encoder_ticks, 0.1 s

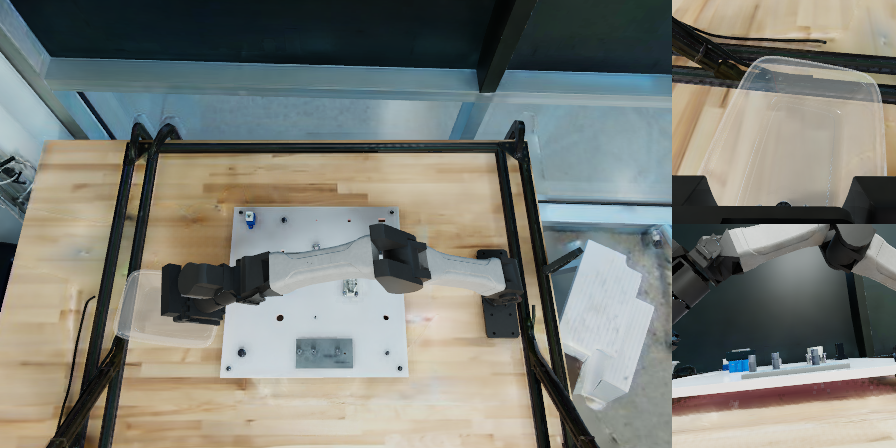R joints 4 148 130 -25 -2 -2, 644 46 44, 73 8 -68, 11 -99 0, 35. Camera 367 293 1086, -1 -39 -92, -100 1 1
2090,3737,3530,1769,2025,2030,35

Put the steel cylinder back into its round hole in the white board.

2089,3735,3560,1747,2026,2030,35
